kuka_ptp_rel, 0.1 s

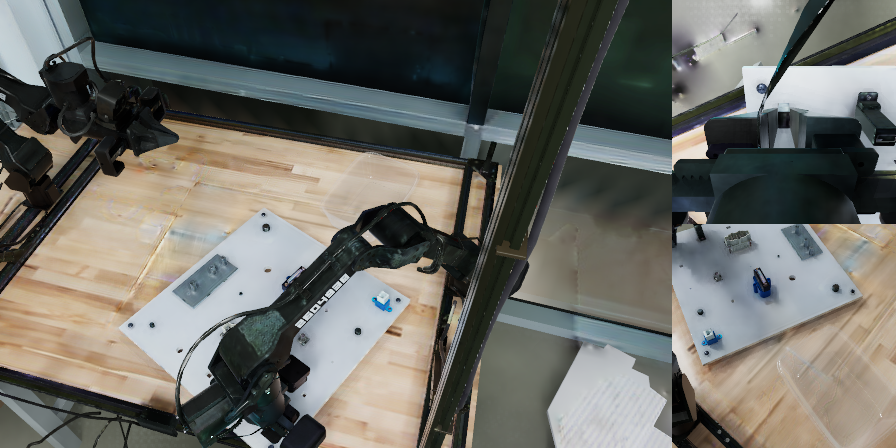R joints 53 132 106 -65 0 167, 263 353 43, -2 -2 -100, 91 -41 -1, 10. Camera 76 640 905, 17 -63 -76, -97 -26 -1

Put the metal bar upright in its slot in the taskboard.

PTP_REL {A1 0.00, A2 0.52, A3 0.91, A4 -0.74, A5 -0.24, A6 -0.12}
GRIP(0.0)
